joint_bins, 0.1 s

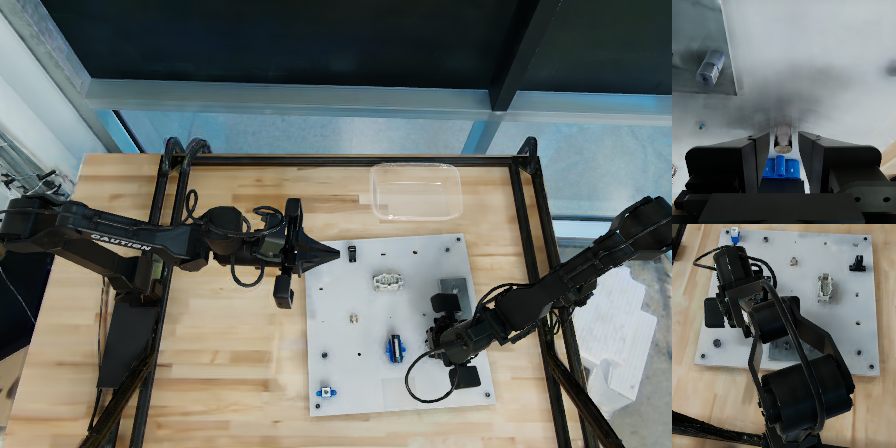R joints 28 84 35 -13 10 17, 284 121 43, 48 7 -87, -15 99 -1, 25. Camera 487 312 1042, 0 -43 -90, -100 -1 0

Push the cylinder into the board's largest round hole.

129 121 129 120 129 129 109
